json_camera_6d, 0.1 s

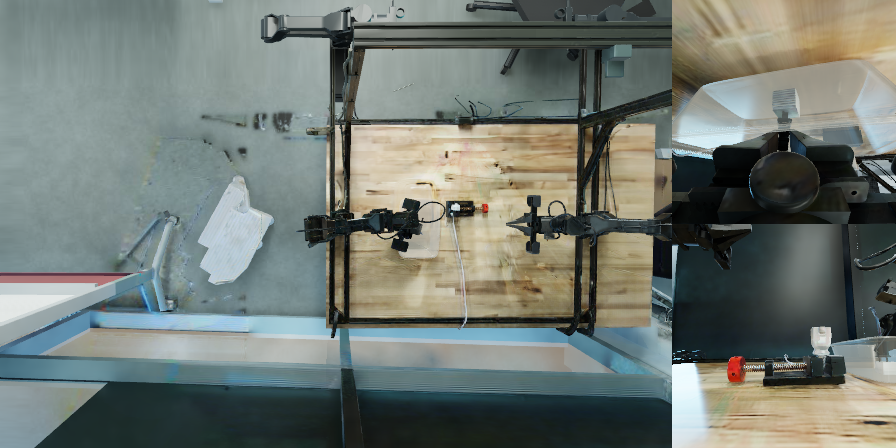R 293 14 1962, 68 15 72, 27 -96 -5, 12. Camera 2009, 0 5 -100
{"arm": {"position": [0.293, 0.014, 1.962], "rotation": [-0.686, -0.225, 0.692, 0.266, -0.963, -0.049], "gripper": 0.012}}

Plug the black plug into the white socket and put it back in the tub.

{"arm": {"position": [0.293, 0.015, 1.962], "rotation": [-0.684, -0.227, 0.693, 0.269, -0.962, -0.050], "gripper": 0.000}}
